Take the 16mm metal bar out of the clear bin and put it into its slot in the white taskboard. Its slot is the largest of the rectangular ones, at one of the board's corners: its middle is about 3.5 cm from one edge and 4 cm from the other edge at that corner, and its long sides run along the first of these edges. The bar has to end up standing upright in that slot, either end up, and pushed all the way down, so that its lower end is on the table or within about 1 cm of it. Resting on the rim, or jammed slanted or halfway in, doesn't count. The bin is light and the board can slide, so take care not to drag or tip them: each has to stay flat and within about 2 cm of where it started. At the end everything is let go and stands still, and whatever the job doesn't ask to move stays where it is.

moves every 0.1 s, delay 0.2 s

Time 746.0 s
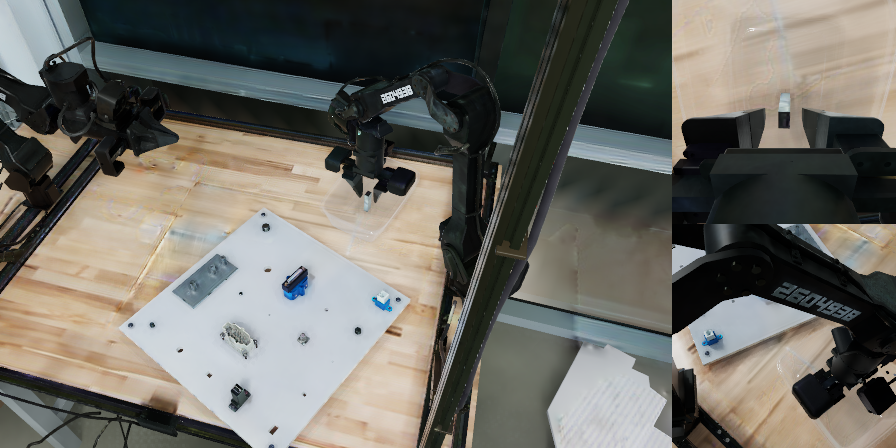C549 R520716455502600497412503548027

R500500500500500500491
R500500500500500500491
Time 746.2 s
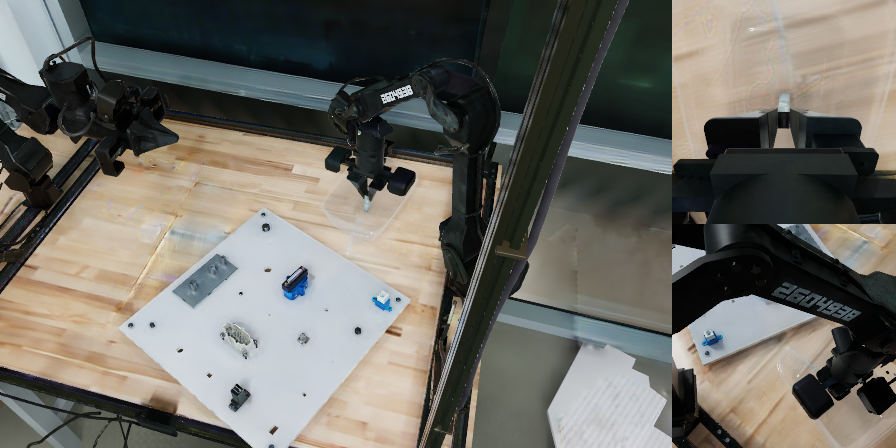C549 R520716455502600497412503547010

R500500500500500500491
hold
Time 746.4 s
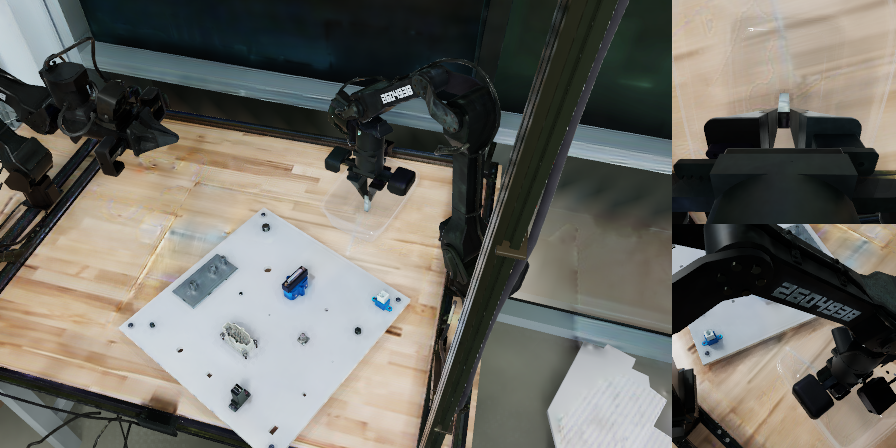C549 R520716455502600497412503547010

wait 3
R500489499
R500478499
R498465496
R497459491
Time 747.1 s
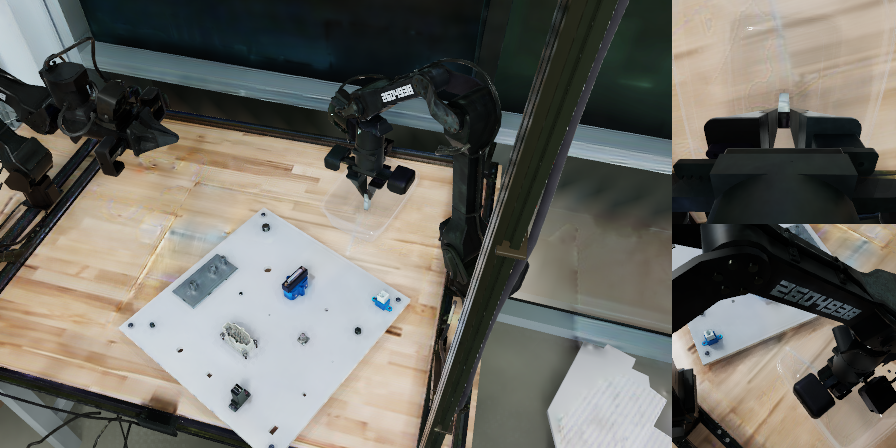C549 R520714455501600498412502547010

R492461475500501502491
R488466462500501503491
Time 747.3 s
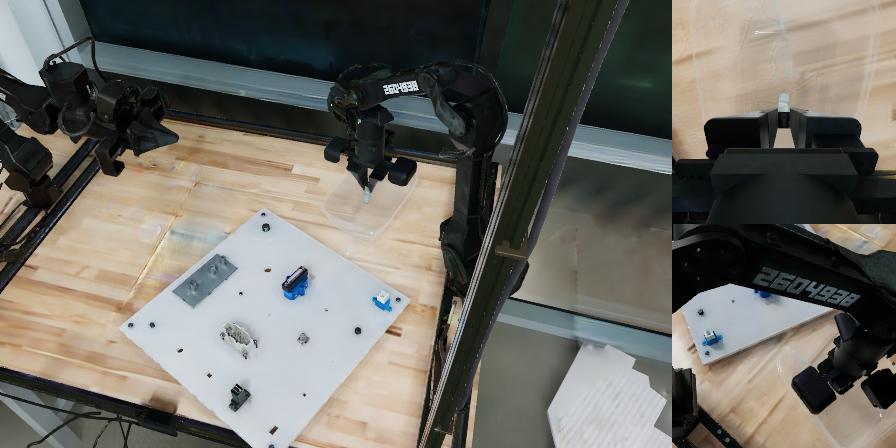C549 R520707454502600497412503547010

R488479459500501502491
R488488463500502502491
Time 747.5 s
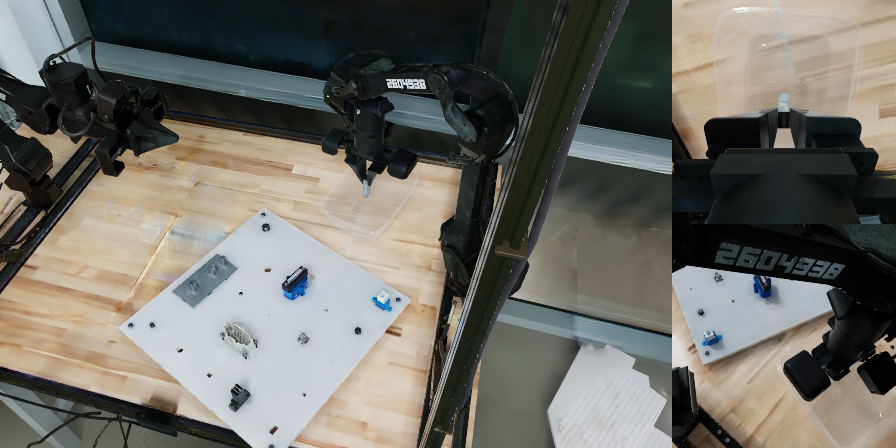C549 R518699448501600497412502548010

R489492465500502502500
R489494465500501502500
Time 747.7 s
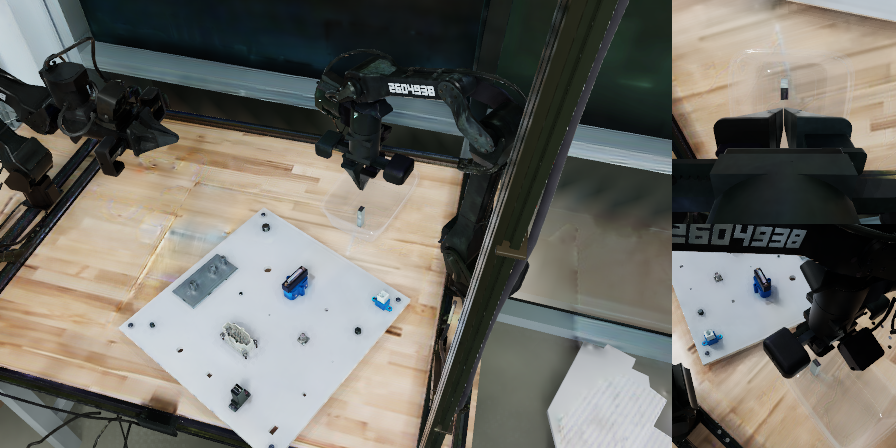C549 R516695442499600497412500548000

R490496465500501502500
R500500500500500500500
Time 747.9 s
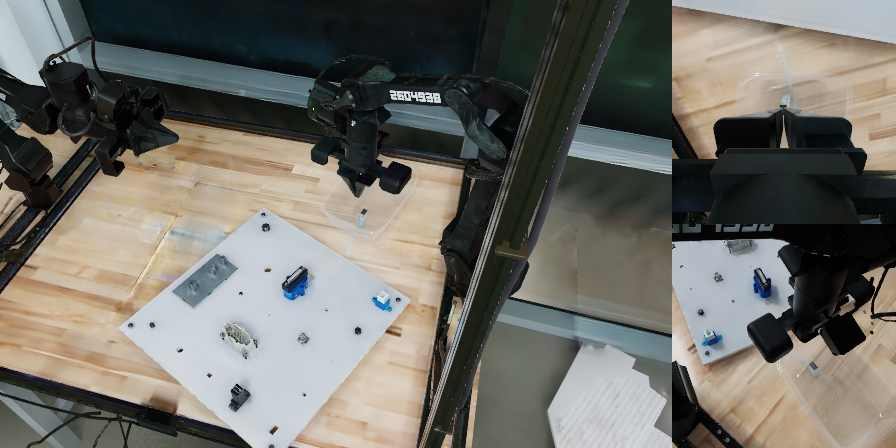C549 R513693433498600498413499550000

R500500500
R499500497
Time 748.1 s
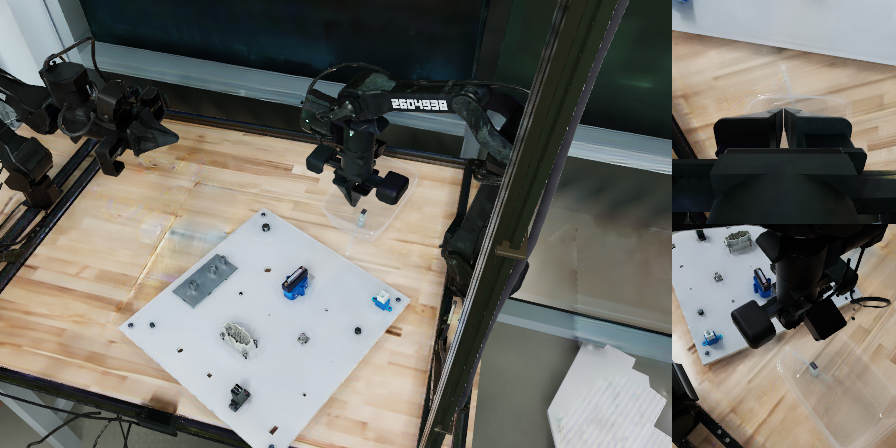C549 R512693428497600498414498551000

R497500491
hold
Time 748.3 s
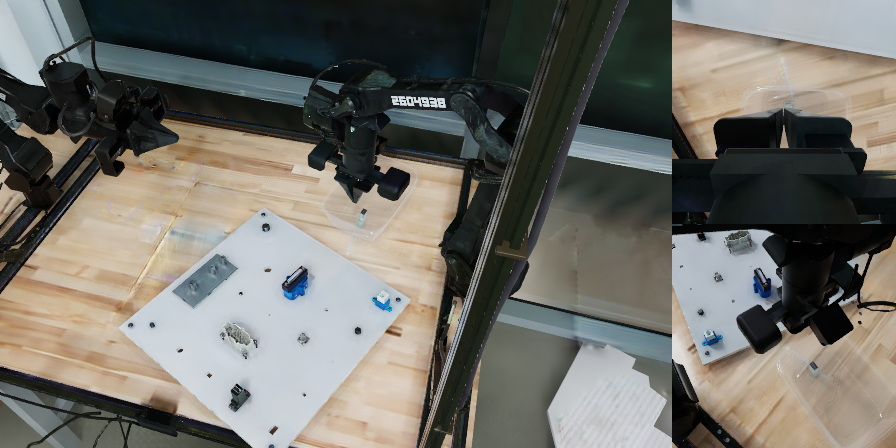C549 R512693429498600499413499549000

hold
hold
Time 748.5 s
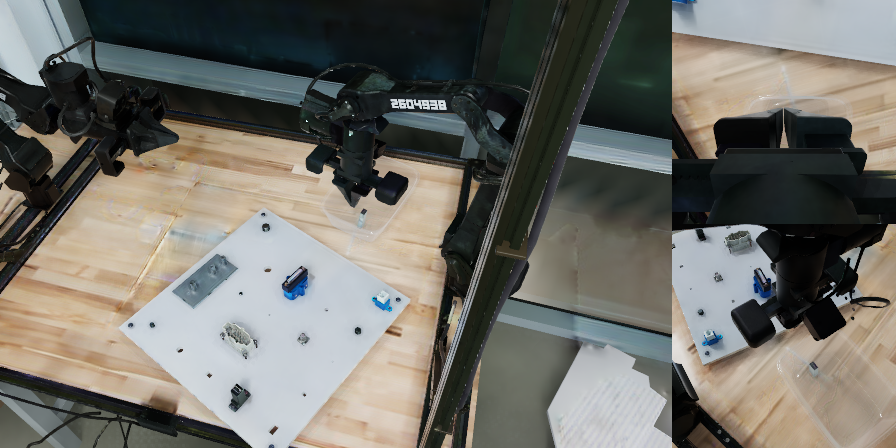C549 R511693428497600498414499550000

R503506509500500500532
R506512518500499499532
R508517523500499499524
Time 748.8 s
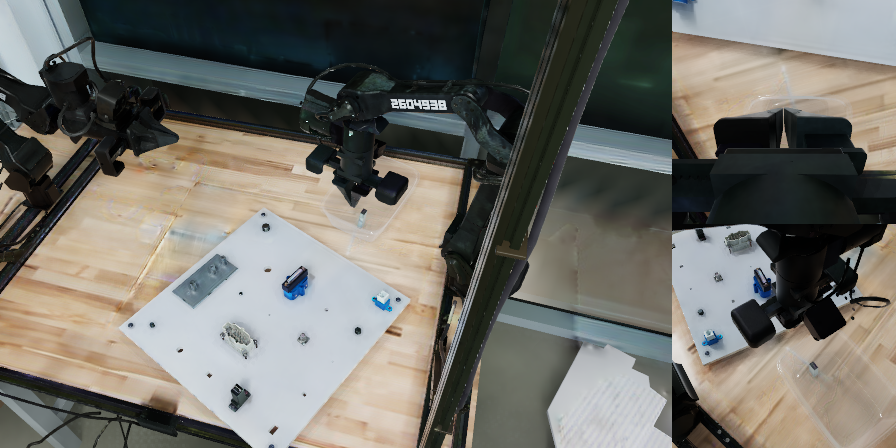C549 R511693428497600498413499550000

R507518521500499499505
R505514514
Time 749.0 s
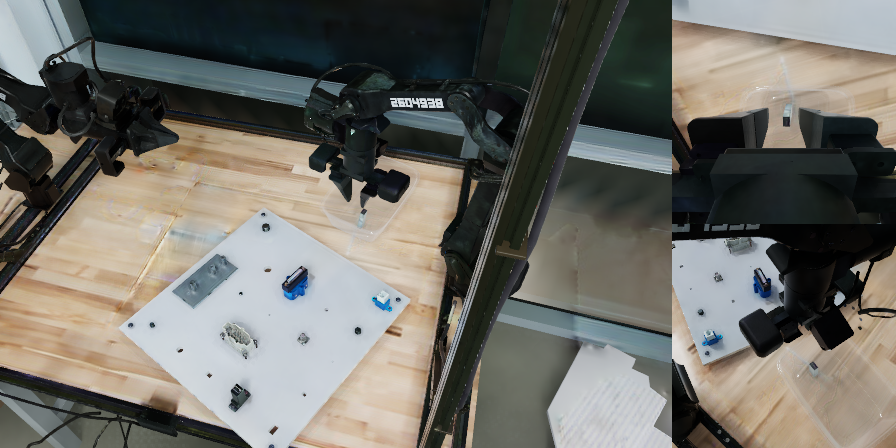C549 R513695431498600498413499550027

R503512511
R503512509500499499500
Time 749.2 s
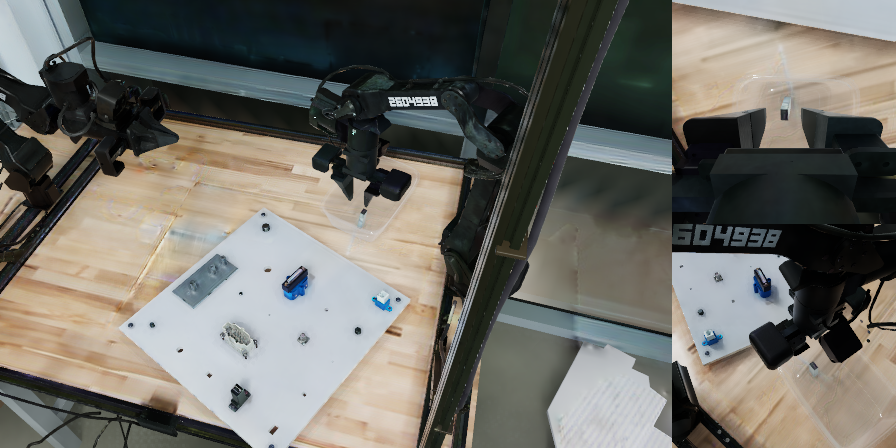C549 R514699436498600498413500549032

R504512509
R503510507
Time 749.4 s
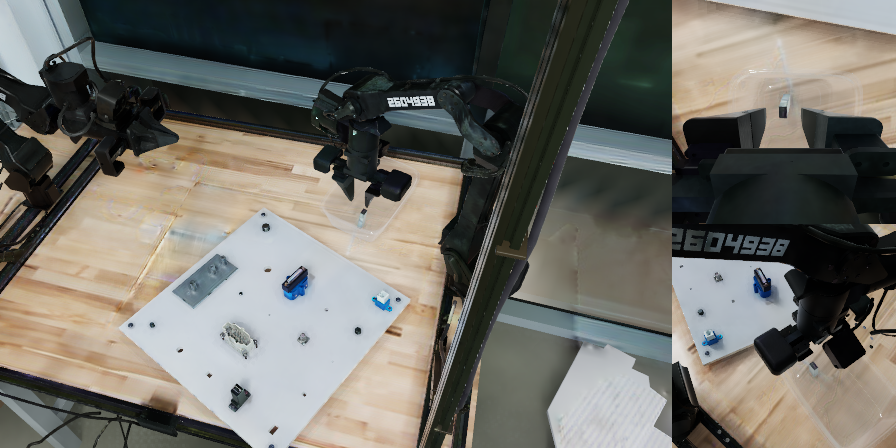C549 R515701438499600498413500549032

R502508506
R501505504
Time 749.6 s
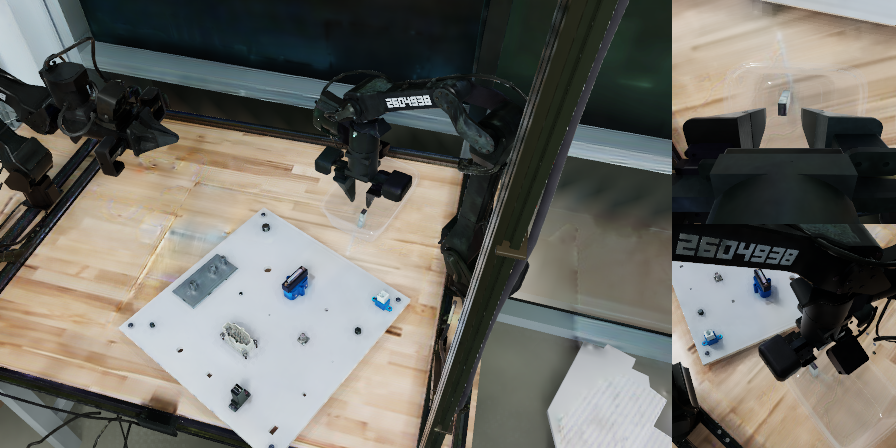C549 R516704439499600498412500548032

R501504503500500499500
R501505502
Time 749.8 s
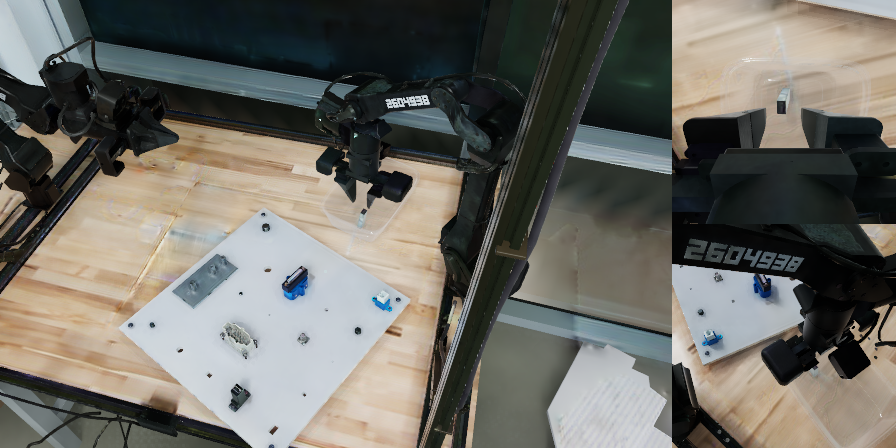C549 R516705441499600498412500548032

R501505502
R501505502500499499500
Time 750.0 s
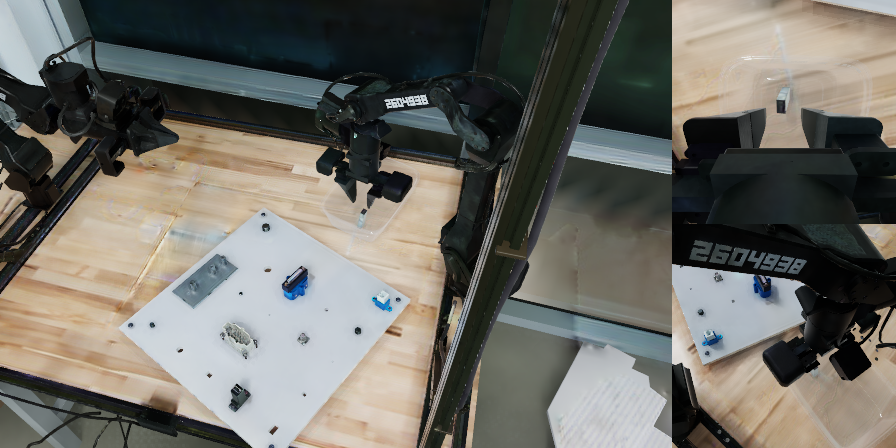C549 R516706441499600498412501548032

R501506503
R501504502
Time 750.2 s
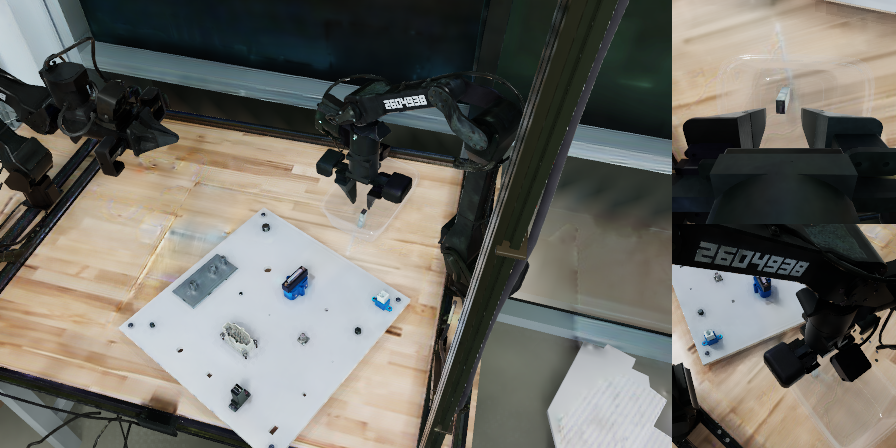C549 R516707441500600498412501548032

hold
hold
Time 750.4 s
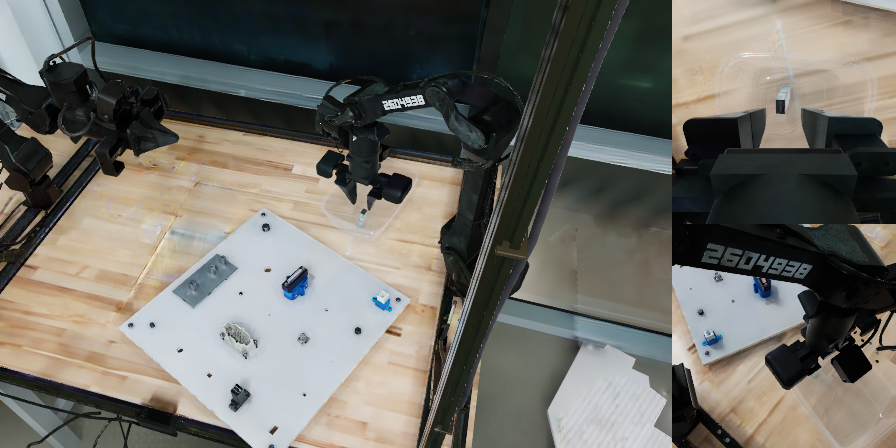C549 R516708442501600498412502547032

hold
hold
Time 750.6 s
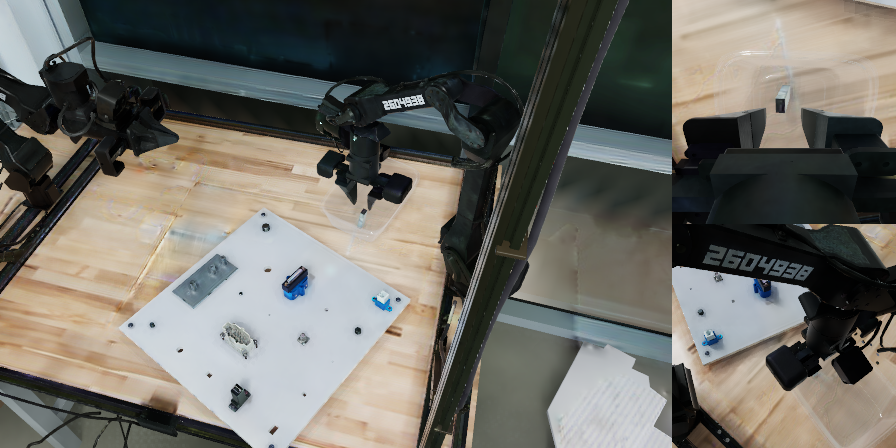C549 R517708442501600498412502548032

R501504500501500502500
R501509499501500505500
R502512499501500506500
R501511500501500506500
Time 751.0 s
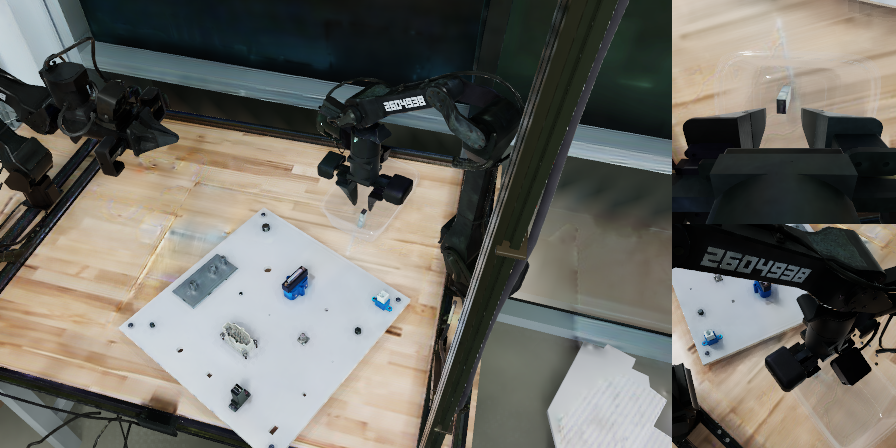C549 R517709442499600498412500548032

R501507500501500504500
R500505500
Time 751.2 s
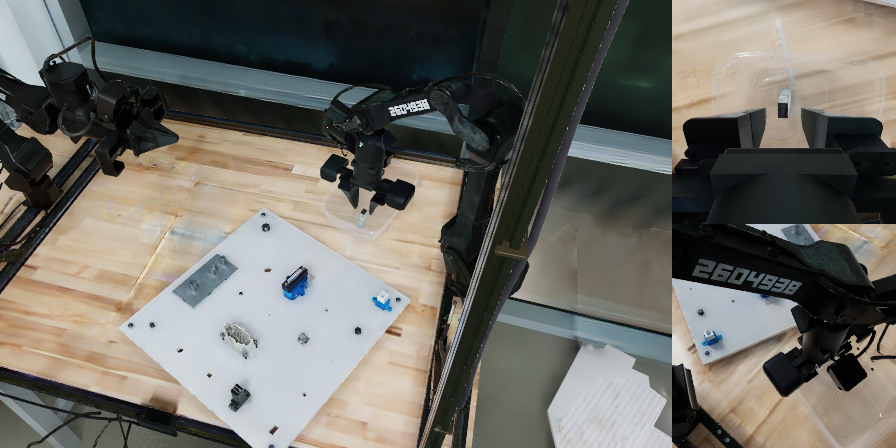C549 R517712442495600499412496547032

R500505500
R500506500
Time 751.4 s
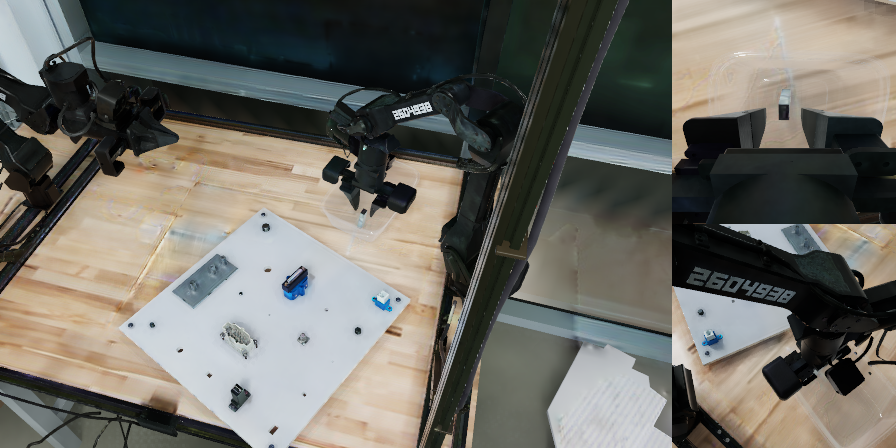C549 R517713442493600500412494548032

R500506500
R499506500
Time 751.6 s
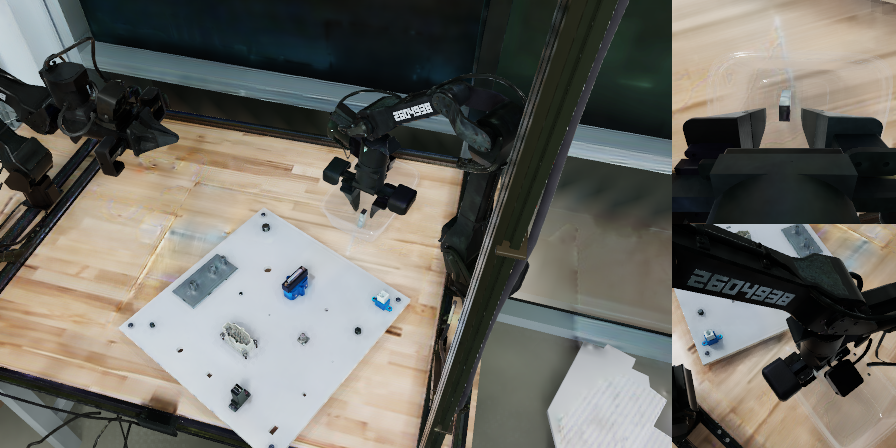C549 R518714442492600500412493548032

R499506499
R499504499
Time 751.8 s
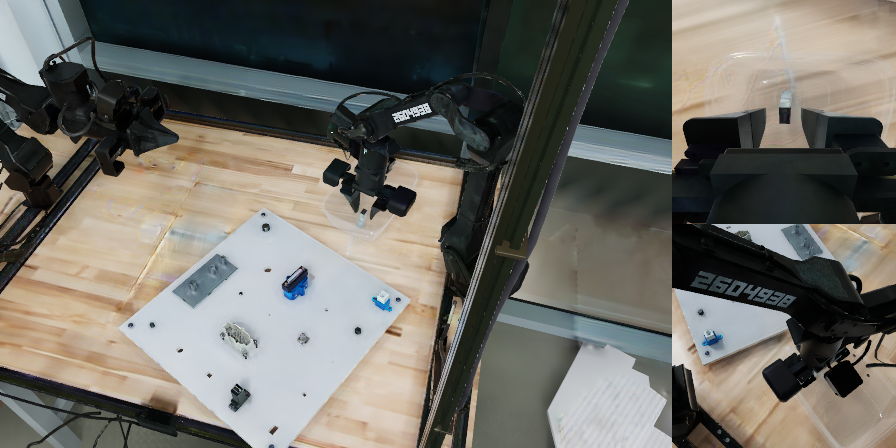C549 R518715442492600500412493548032

R500502499500500500469
R501501500500500500469
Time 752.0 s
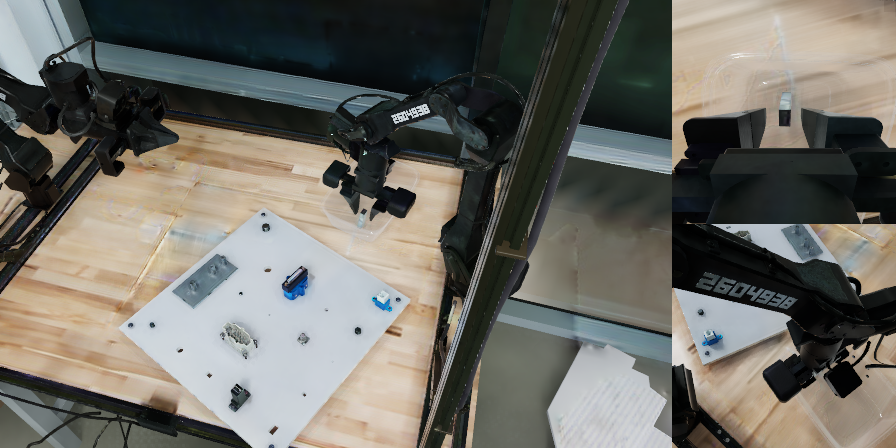C549 R517716442492600500412493547032

R500500500500500500481
R500500499499500500491
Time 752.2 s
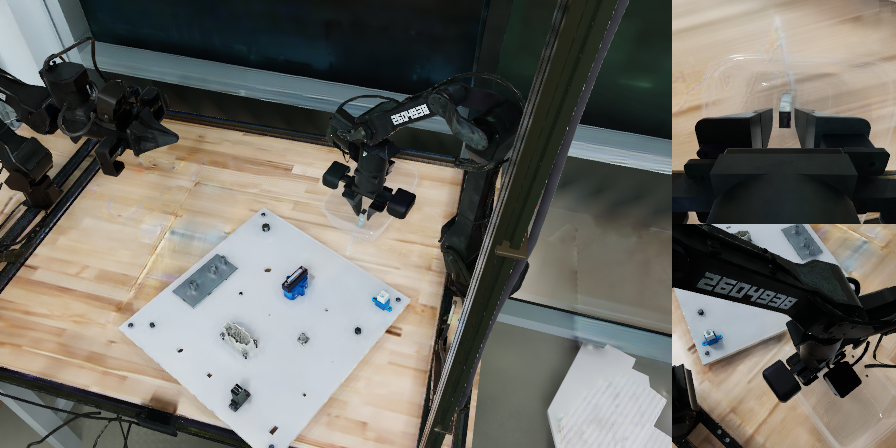C549 R517716442492600500412493547019

R500500500500500500491
R500500501500500500491
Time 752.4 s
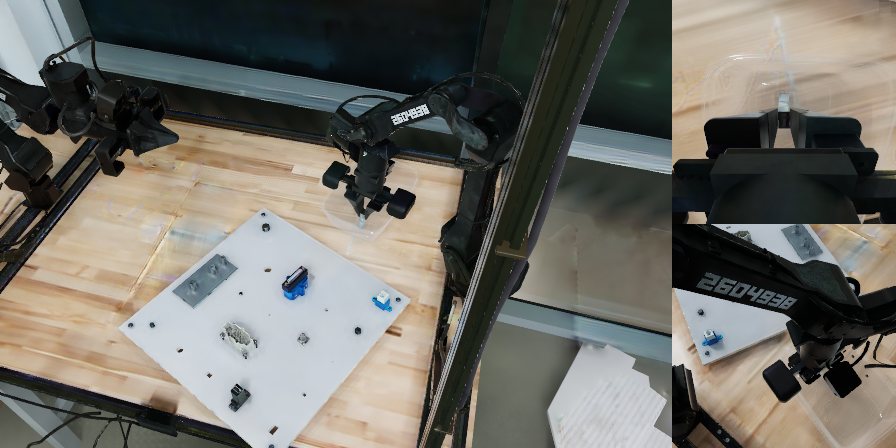C549 R517716442492600500412493547010

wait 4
R500490500
R500480500
R498468499
R499463496
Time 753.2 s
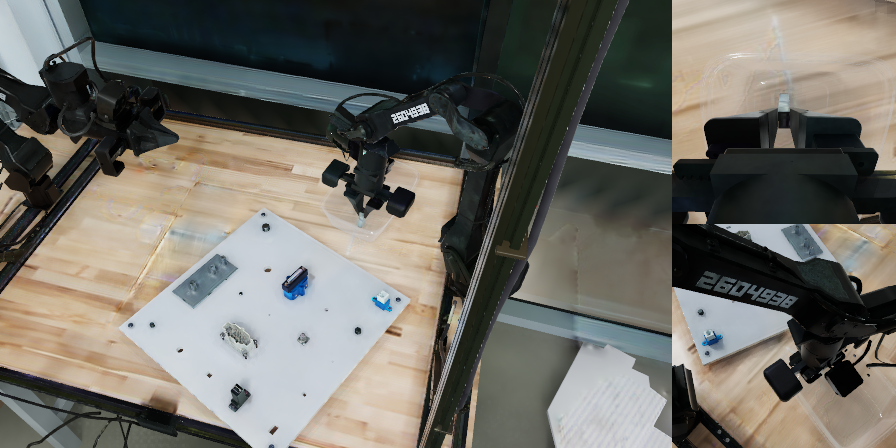C549 R517714442492600500412493547010

R495458486500501502491
R492457476500502502491
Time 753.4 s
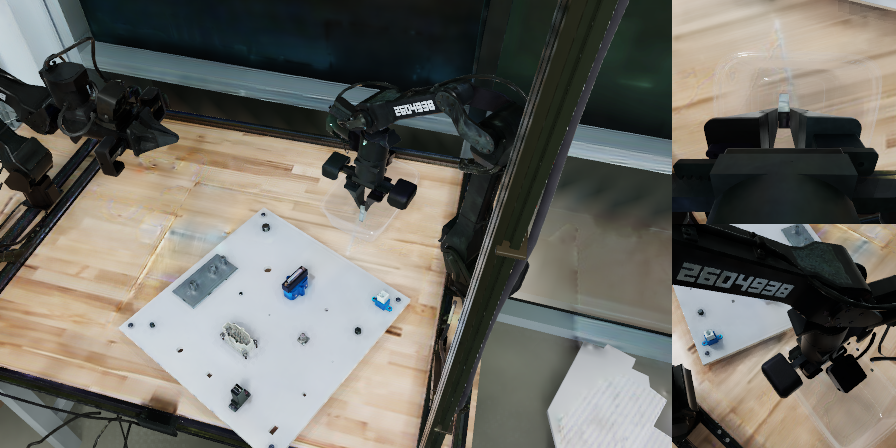C549 R517708442493600499412494547010

R490469469500502502491
R489481467
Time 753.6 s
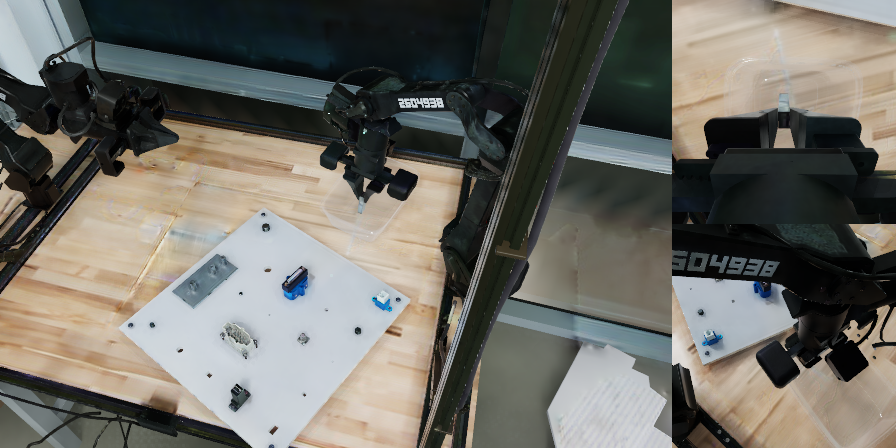C549 R516699438492600500412493548010

R489488466500501502491
R493492478
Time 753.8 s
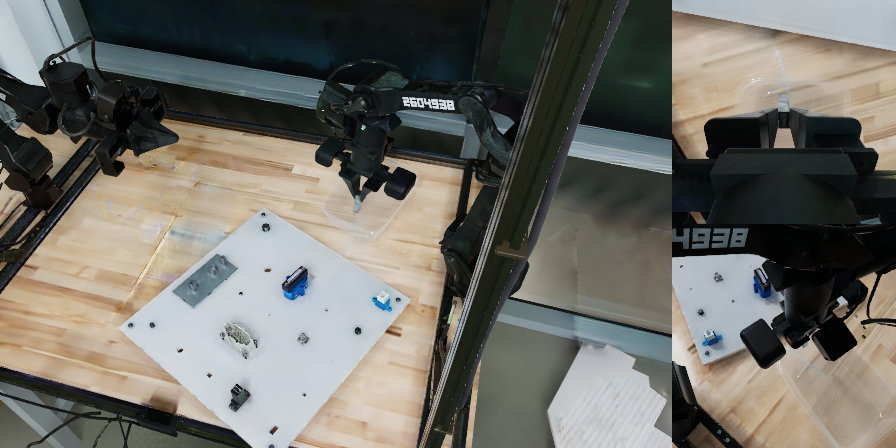C549 R514694432490600500413492549010

R493495477500501501491
R491497471499501501491
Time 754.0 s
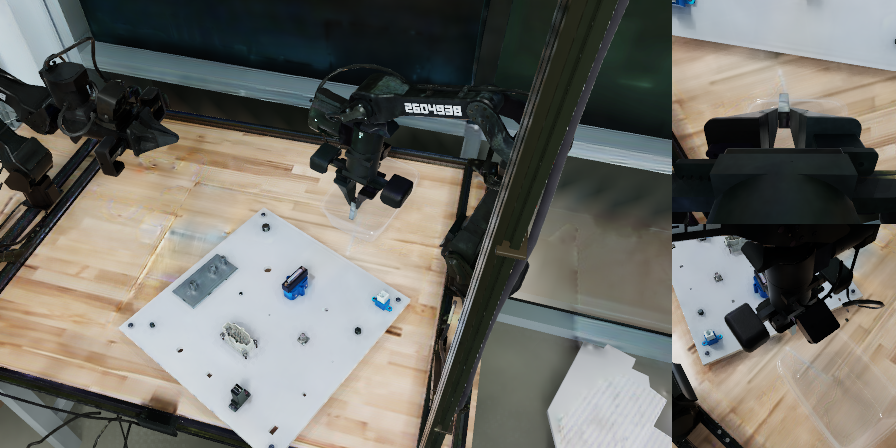C549 R512691426489599500414491549010

R489496464499502501491
R493497476
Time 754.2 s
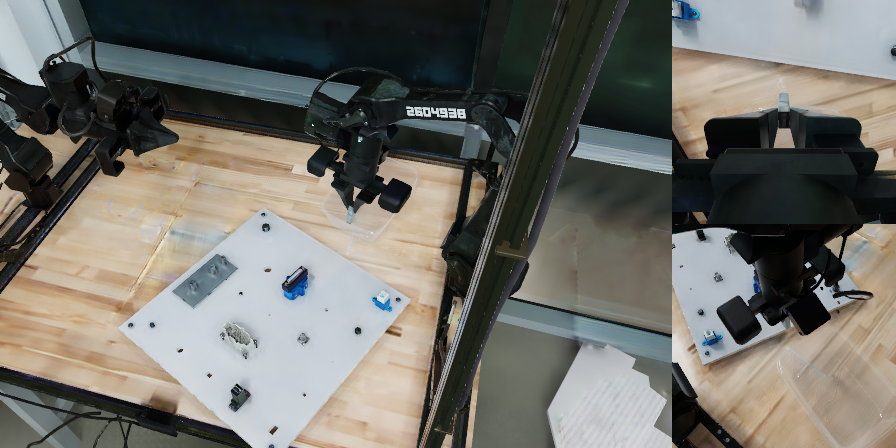C549 R510691421489599500414490549010

R493498476500501501491
R491499471500501502491
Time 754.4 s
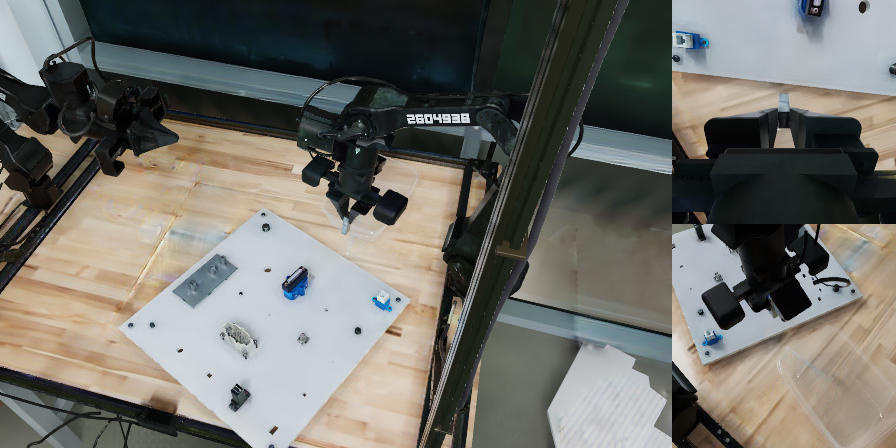C549 R508690415489599500415491551010

R489500465
R492500476
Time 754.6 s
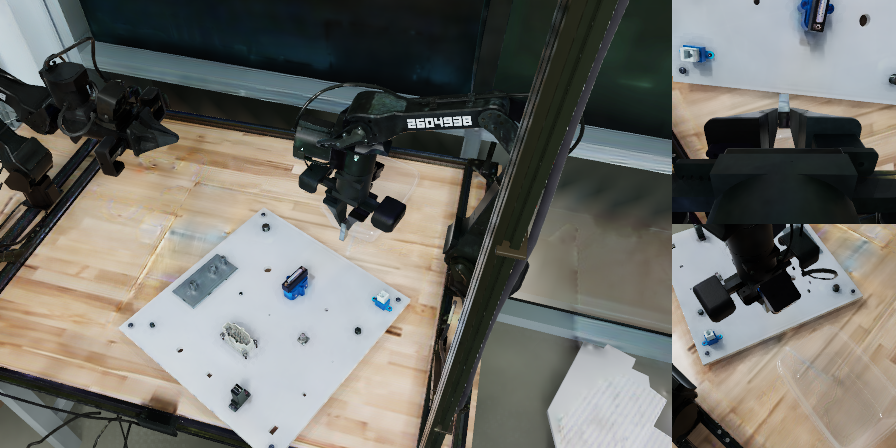C549 R507690410488599500414490551010

R492500476500501501491
R490501471500502502491
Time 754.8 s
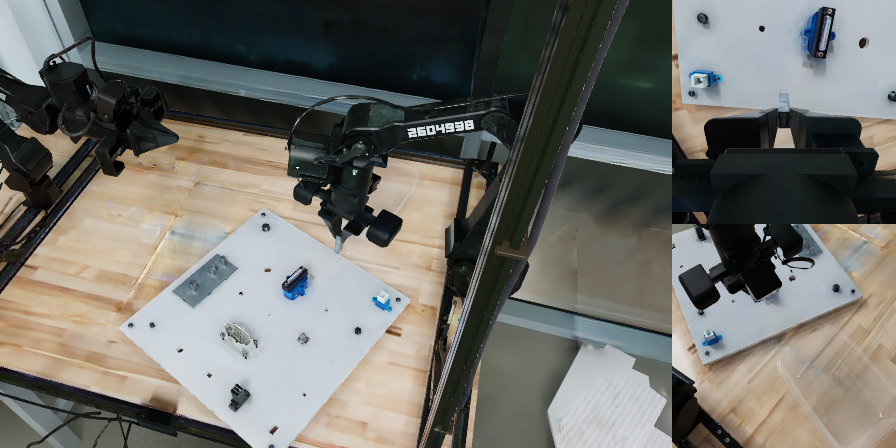C549 R505690404487599500415489552010

R488501465
R492500476
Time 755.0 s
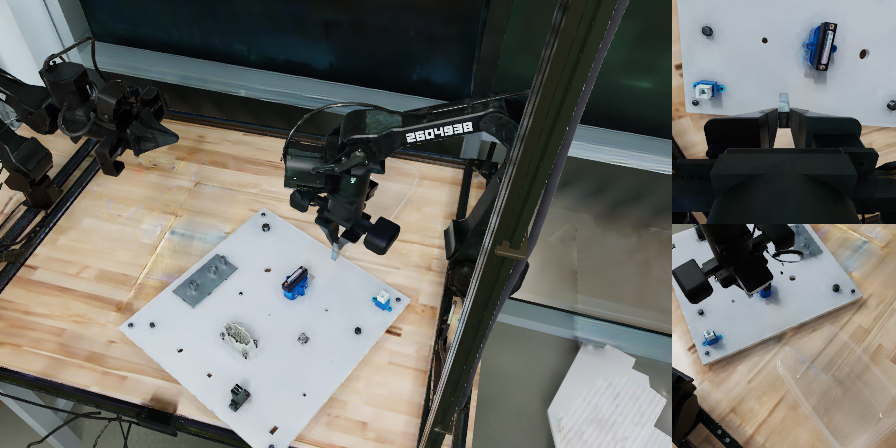C549 R503690399487599501415488552010

R492501476500501501491
R490502471500502502491
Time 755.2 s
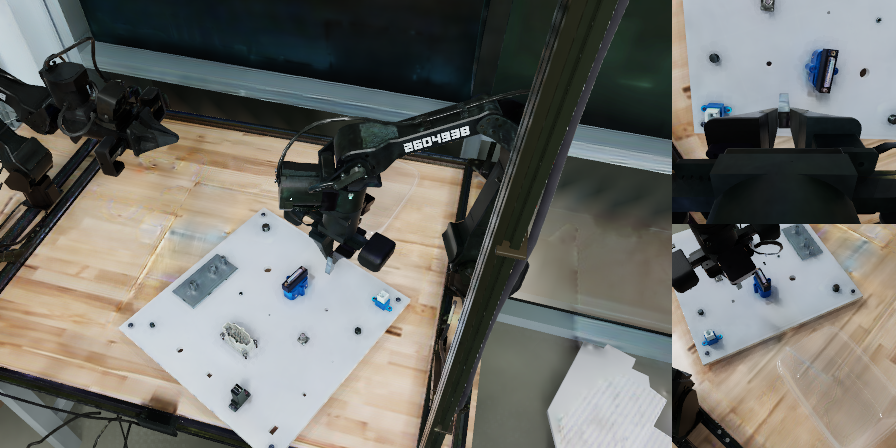C549 R501690392486599501416488553010

R489502465
R492501476
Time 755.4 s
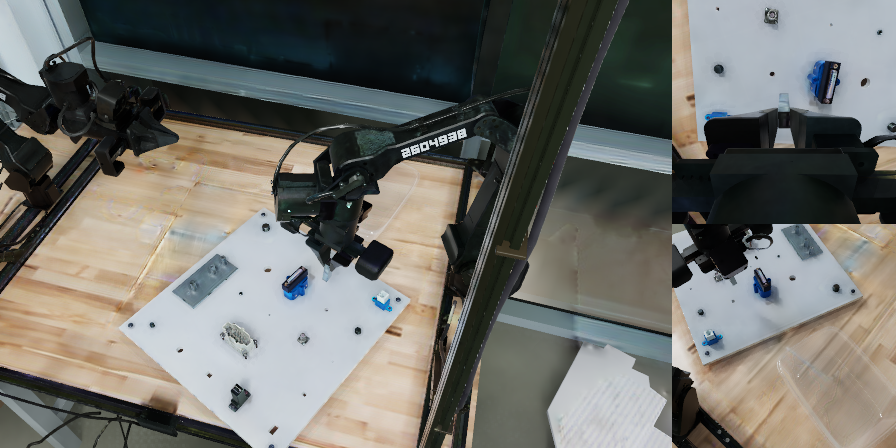C549 R499691387486599502416487553010

R492502476500501501491
R490502471500501502491
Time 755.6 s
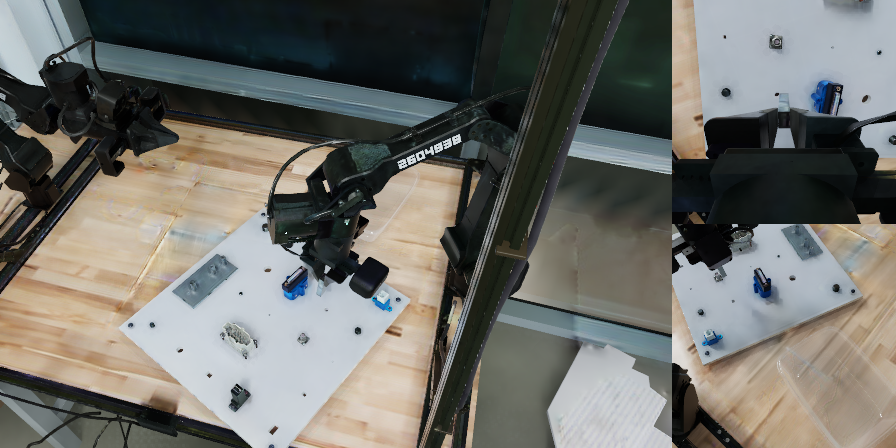C549 R497691381484599502417486554010

R488503465500501502491
R491501476
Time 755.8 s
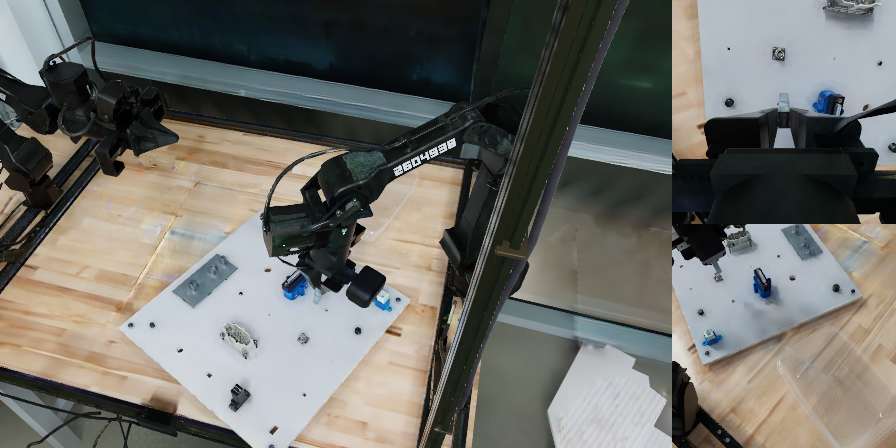C549 R496692378484599502417486554010

R492502477499502501491
R490504471499502502491
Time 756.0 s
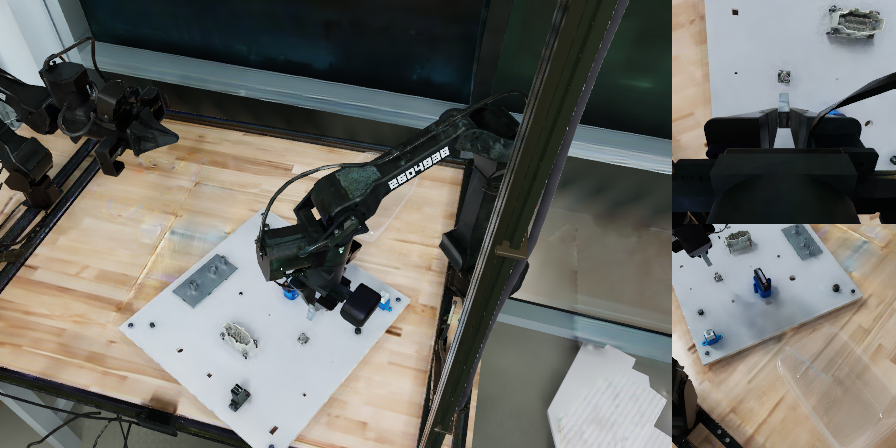C549 R494693369483598502418484555010

R489504464
R492502476
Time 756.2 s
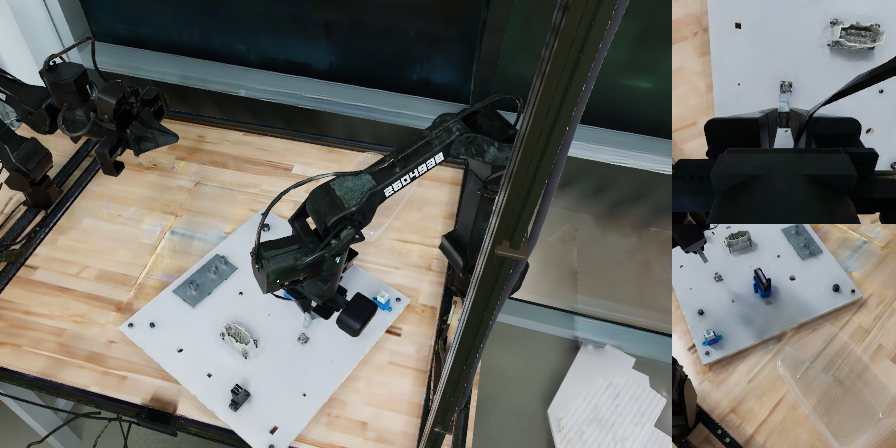C549 R492693365482598502418484555010

R492503477500501501491
R490505471500501502491
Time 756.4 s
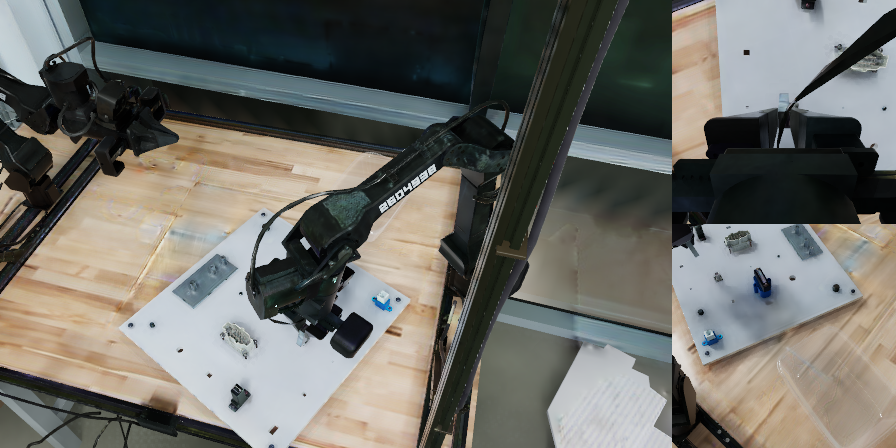C549 R490694359481598502419483556010

R489506464
R491503476500501502491
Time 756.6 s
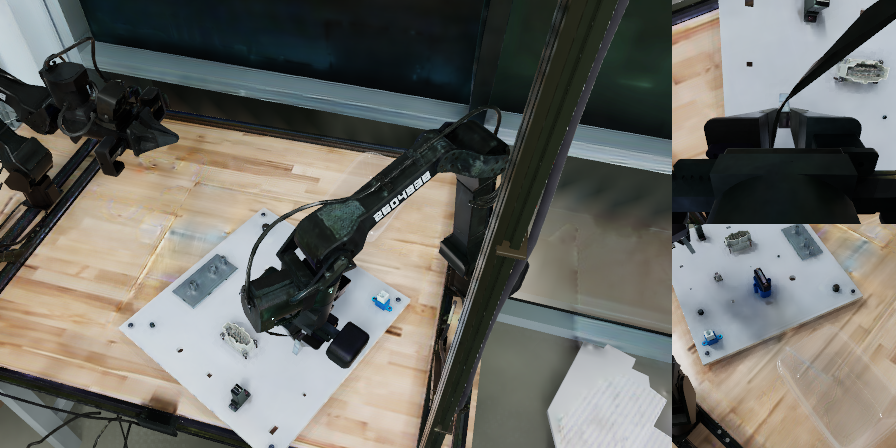C549 R488695354481598503419482556010

R492504477500502502491
R491506474
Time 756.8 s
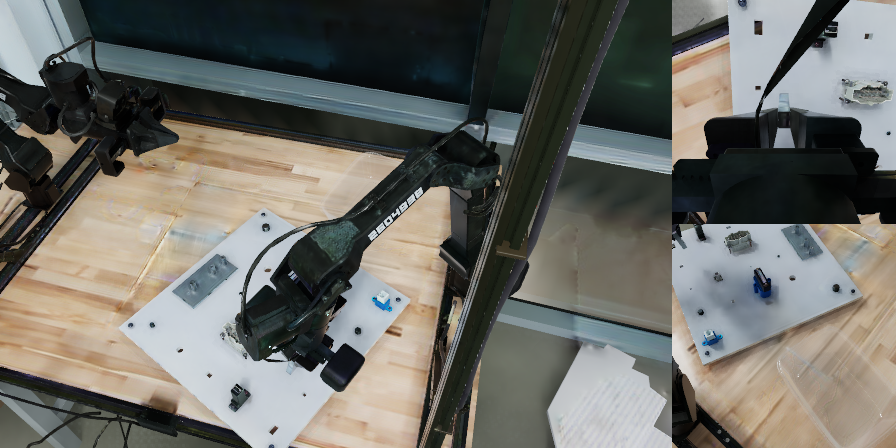C549 R487697347479598503420481557010

R491507472499501501491
R494504485
